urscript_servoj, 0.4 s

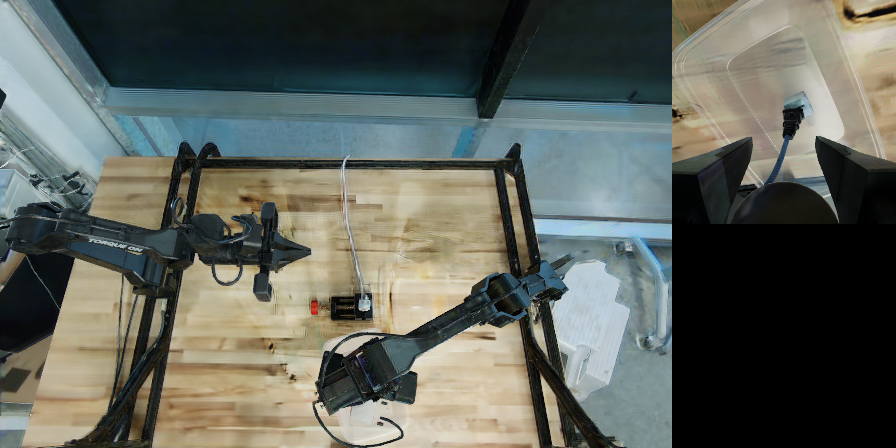R joints 28 137 130 -79 0 -50, 422 223 96, 6 3 -100, -98 21 -5, 53. Camera 474 301 1034, 1 -42 -91, -100 -2 -1
servoj([0.4893, 2.3903, 2.2606, -1.3808, 0.0028, -0.8753])
rq_move(85)

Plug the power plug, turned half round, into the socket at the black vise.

servoj([0.5081, 2.4062, 2.2674, -1.3760, 0.0055, -0.8711])
rq_move(127)
